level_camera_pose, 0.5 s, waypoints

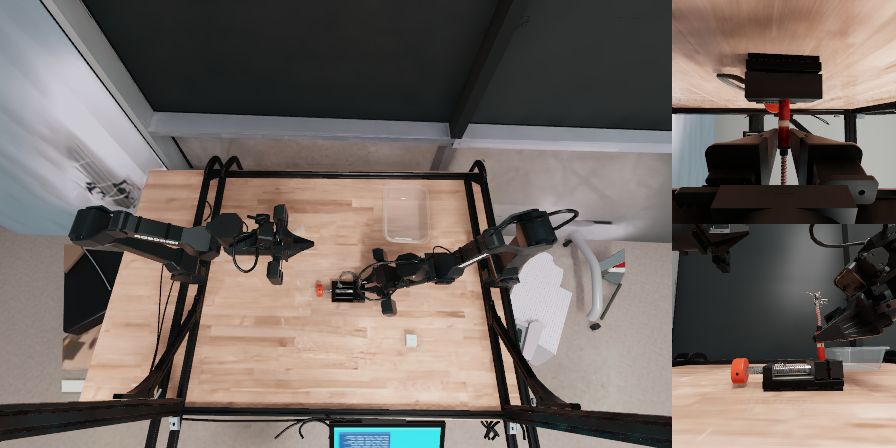R 70 977 271, -90 43 -9, 10 0 -99, 11. Camera 1046, 0 90 44, 100 0 0
R518744318410543491510500401011

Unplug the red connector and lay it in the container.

R518739318410543491510500401000
